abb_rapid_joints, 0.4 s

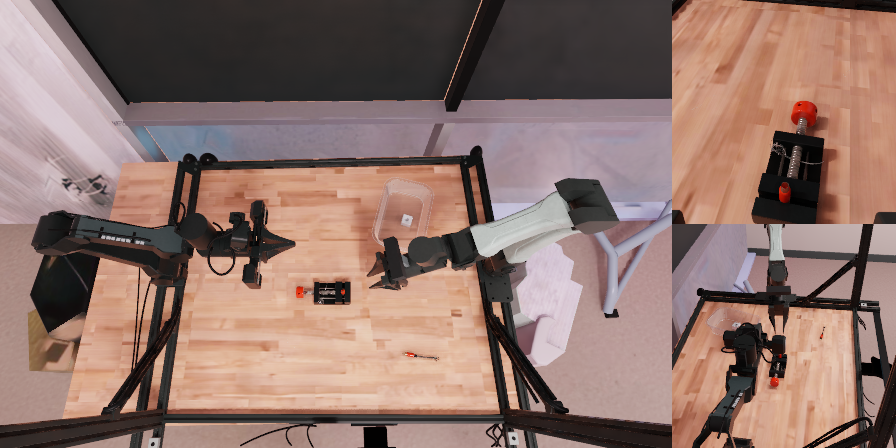R joints 10 73 30 14 1 0, 351 60 106, 87 14 -48, 16 -99 0, 28. Camera 452 314 1067, -1 -39 -92, -100 1 0
MoveAbsJ [9.9,72.9,30.4,13.9,0.6,0.4], vmax, fine, tool0;
g_MoveTo 28.3;

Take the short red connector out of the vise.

MoveAbsJ [9.8,85.0,33.4,23.0,0.4,0.6], vmax, fine, tool0;
g_MoveTo 30.0;
